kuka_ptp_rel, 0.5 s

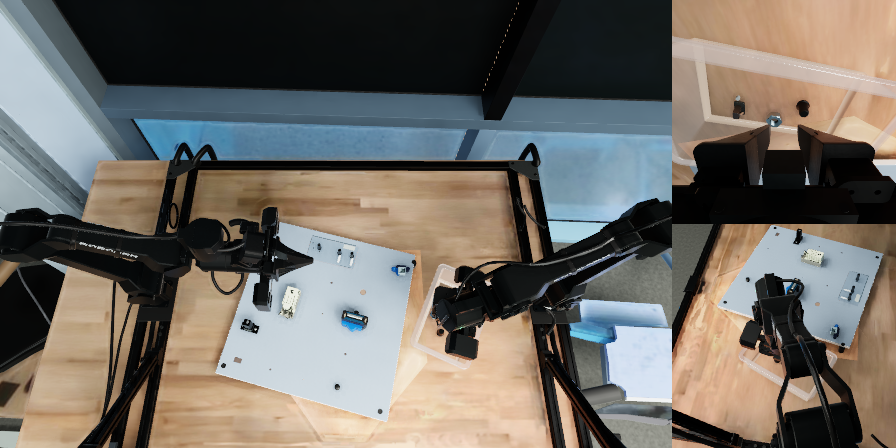R joints 20 76 41 -43 8 31, 232 60 59, 24 -5 -97, 21 98 0, 26. Camera 470 309 1046, 2 -43 -90, -100 -2 -1

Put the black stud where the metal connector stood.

PTP_REL {A1 1.52, A2 0.33, A3 -2.30, A4 3.07, A5 1.41, A6 2.24}
GRIP(26.1)
